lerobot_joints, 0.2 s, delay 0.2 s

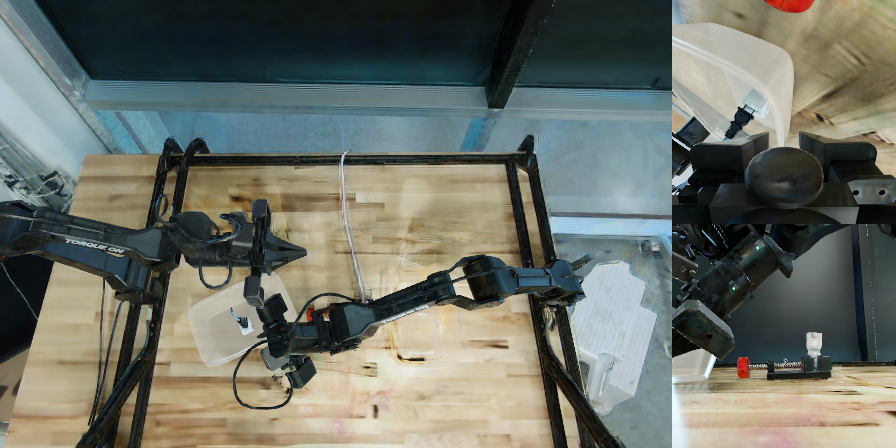R joints 15 144 113 -14 14 -29, 630 121 51, 73 -6 -68, -40 77 -50, 30. Camera 462 305 1038, 2 -42 -91, -100 -1 -2
{"j1.pos": 14.7, "j2.pos": 143.6, "j3.pos": 112.8, "j4.pos": -14.1, "j5.pos": 14.2, "j6.pos": -29.4, "grip.pos": 38}

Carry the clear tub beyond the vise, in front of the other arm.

{"j1.pos": 15.9, "j2.pos": 133.5, "j3.pos": 101.4, "j4.pos": -12.4, "j5.pos": 14.9, "j6.pos": -28.6, "grip.pos": 38}
